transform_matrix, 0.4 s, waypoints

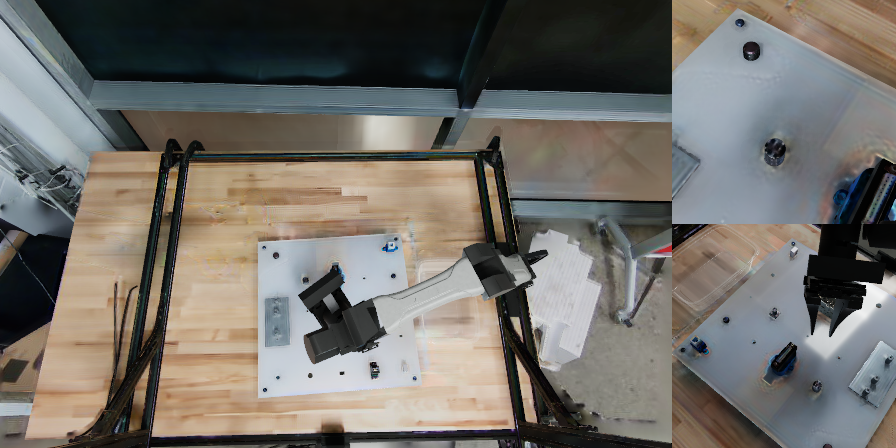R 473 84 91, 41 -62 -67, -81 -59 5, 29. Camera 471 268 1065, -2 -37 -93, -100 1 2
matrix: 0.425 -0.807 0.410 0.473 -0.522 -0.588 -0.618 0.084 0.740 0.049 -0.671 0.091; gripper: 0.029

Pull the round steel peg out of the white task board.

matrix: 0.325 -0.854 0.406 0.498 -0.528 -0.520 -0.672 0.068 0.785 0.004 -0.620 0.105
